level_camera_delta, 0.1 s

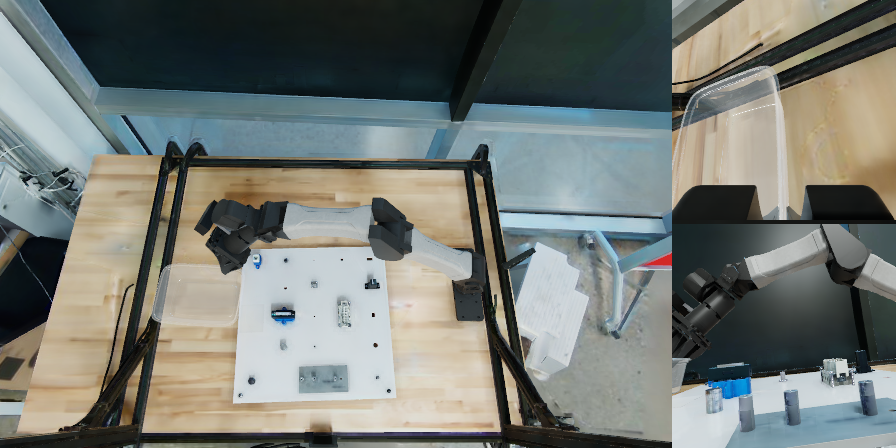R -250 989 304, -69 67 -25, 12 46 88, 5. Camera 1063, 3 91 40, 100 -3 0

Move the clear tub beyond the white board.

R489511508502504503495
